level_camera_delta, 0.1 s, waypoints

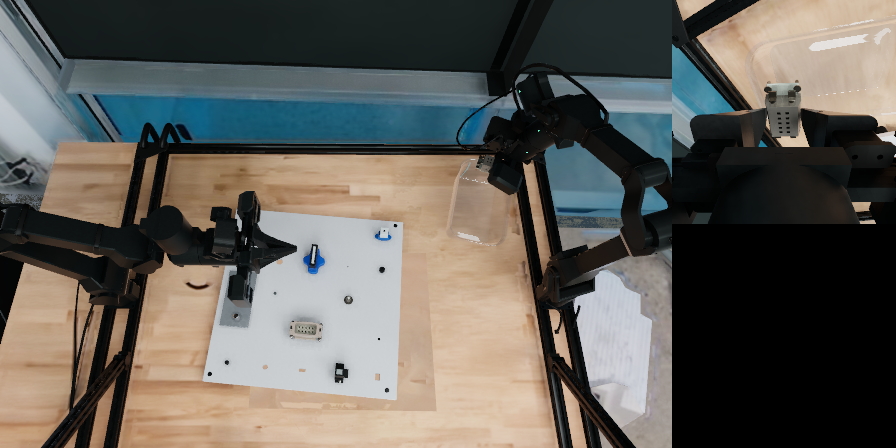R 355 913 570, -27 95 16, -42 3 -91, 34. Camera 1028, 0 91 42, 100 0 0

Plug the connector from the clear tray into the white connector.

R470500480500500500466
